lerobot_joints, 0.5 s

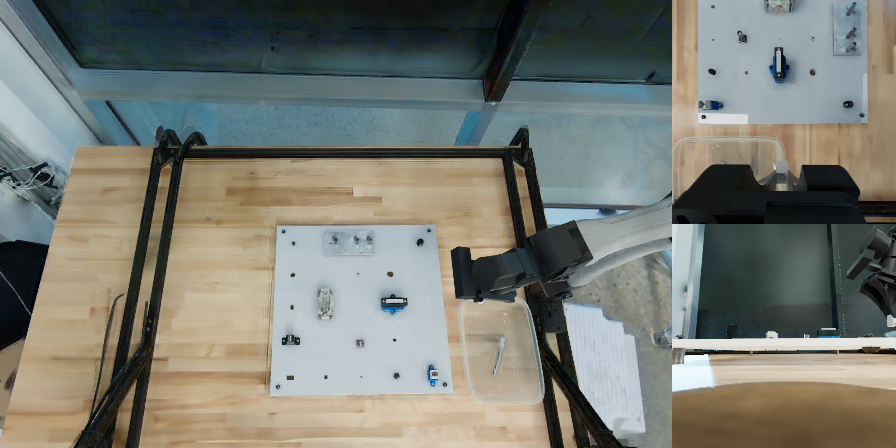R joints 14 58 46 -59 5 13, 167 36 113, 34 -1 -94, 0 -100 1, 14. Camera 485 283 1040, -1 -40 -92, -100 0 1
{"j1.pos": 13.9, "j2.pos": 57.9, "j3.pos": 46.1, "j4.pos": -59.1, "j5.pos": 5.1, "j6.pos": 12.8, "grip.pos": 19}

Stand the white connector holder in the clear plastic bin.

{"j1.pos": 36.8, "j2.pos": 63.6, "j3.pos": 47.2, "j4.pos": -54.8, "j5.pos": 10.1, "j6.pos": 27.6, "grip.pos": 0}
